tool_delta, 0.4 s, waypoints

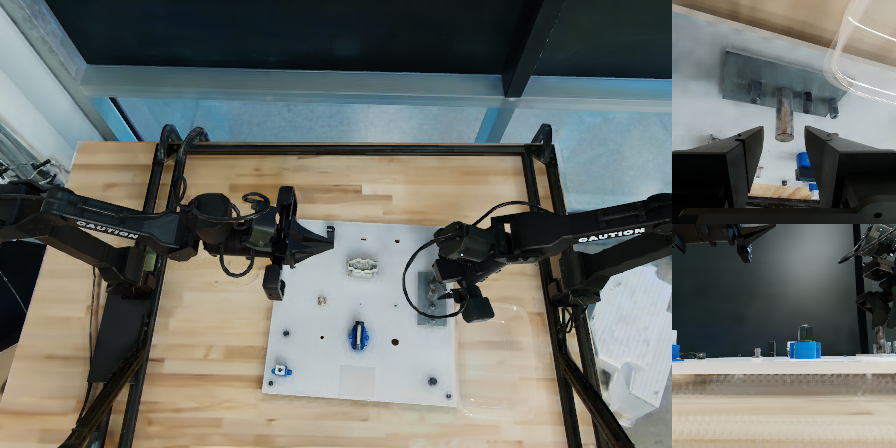R 187 942 304, -47 88 -11, 23 0 -97, 32. Camera 1033, -2 90 43, 100 2 0

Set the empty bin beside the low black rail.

R534518456488514522507
